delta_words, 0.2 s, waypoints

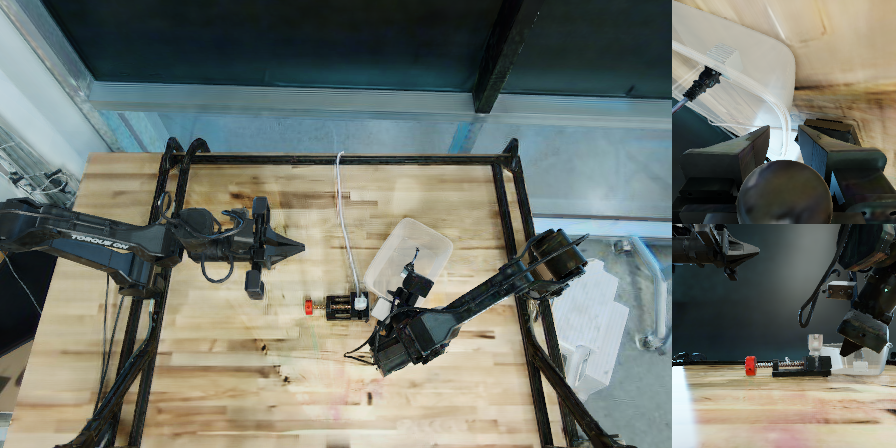R 129 969 272, -28 71 65, -47 49 -73, 27. Camera 1023, 1 90 43, 100 -1 0

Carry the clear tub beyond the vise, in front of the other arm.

R right 1 down 5 away 3 tipaway 0 close 4
